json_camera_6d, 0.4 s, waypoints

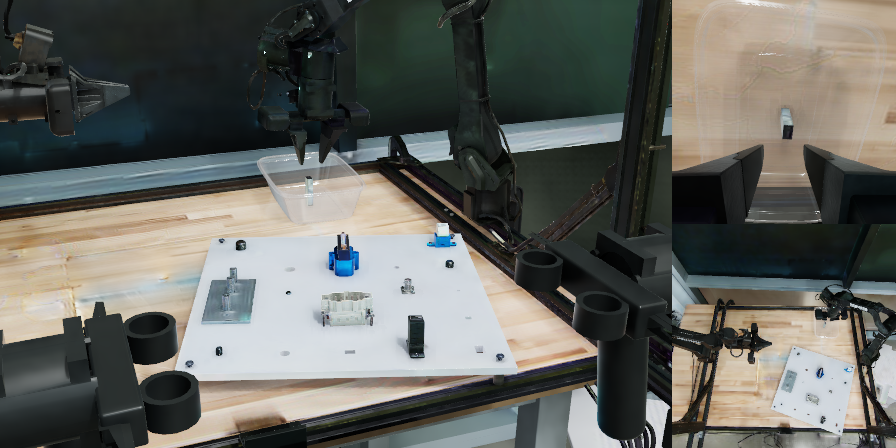R -43 -115 1436, -7 91 41, -92 10 -39, 33. Camera 532, -1 -92 -38
{"arm": {"position": [-0.043, -0.115, 1.436], "rotation": [0.392, 0.405, -0.826, -0.917, 0.099, -0.387], "gripper": 0.033}}

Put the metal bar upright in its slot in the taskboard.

{"arm": {"position": [-0.048, -0.075, 1.449], "rotation": [0.320, 0.350, -0.880, -0.947, 0.141, -0.289], "gripper": 0.032}}
